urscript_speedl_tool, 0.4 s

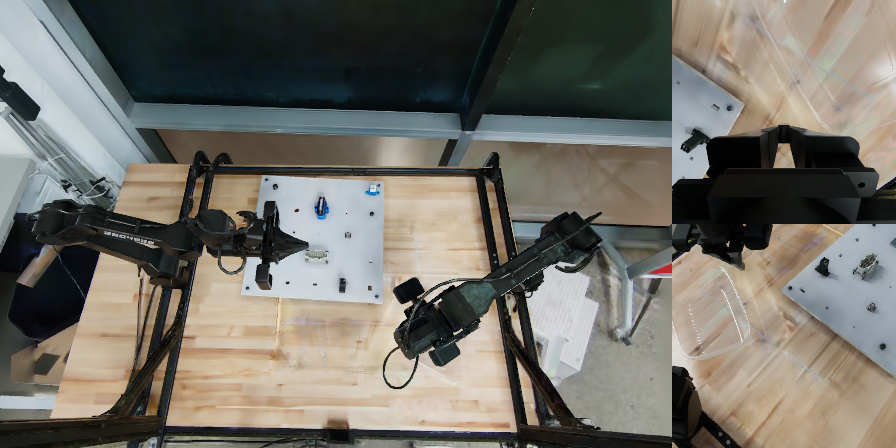R 180 895 177, -18 97 14, 48 21 -85, 10. Camera 1025, 0 90 44, 100 0 0

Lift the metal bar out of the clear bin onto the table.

speedl(in_tool([-0.068, -0.052, 0.049, 0.13, -0.32, 0.62]), a=5)
rq_move(255)
